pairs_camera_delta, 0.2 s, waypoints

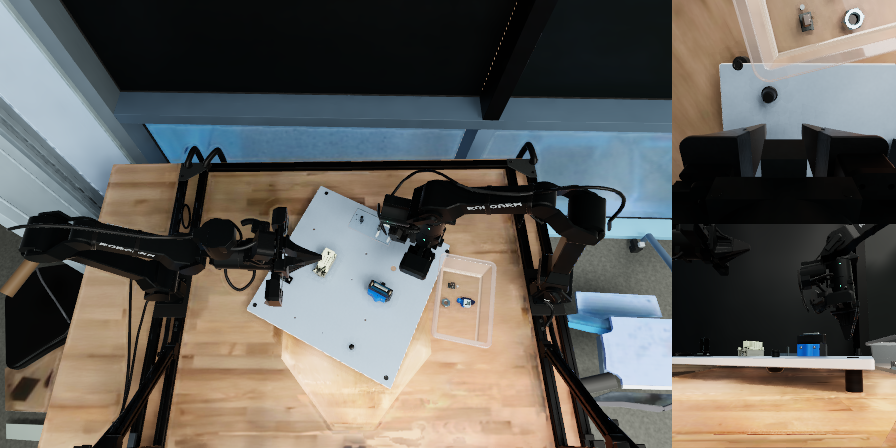R 212 65 1041, 9 45 89, -44 82 -37, 30. Camera 1054, -2 -43 -90

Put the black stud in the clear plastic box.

position x=-4 y=-2 z=+4 rotation rx=-0.4 ry=+1.6 rz=+0.4 grip=+1
